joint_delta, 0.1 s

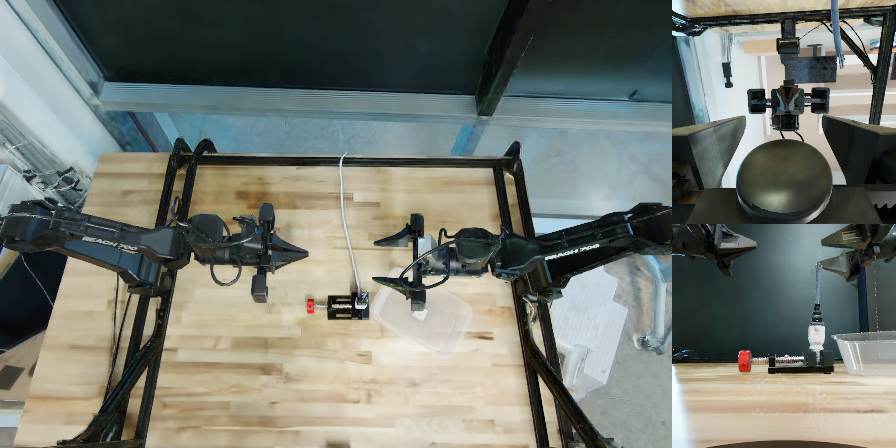R joints 5 69 31 29 7 3, 391 8 231, 99 -5 -15, 5 100 4, 72. Camera 472 295 1025, 1 -42 -91, -100 -2 0

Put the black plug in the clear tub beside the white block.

R554551514490556505491
